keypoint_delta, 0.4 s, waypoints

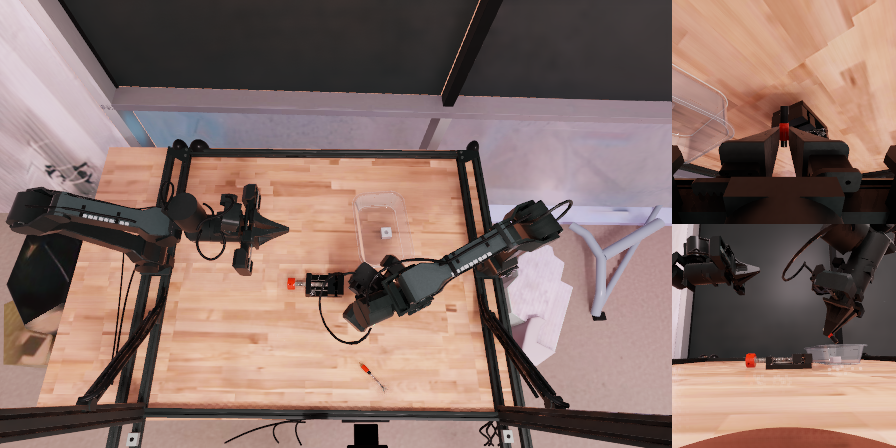R 102 935 238, -40 86 31, -60 1 -80, 9. Camera 1017, 4 91 41, 100 -4 0

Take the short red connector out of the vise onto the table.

R491498519575532429587532444
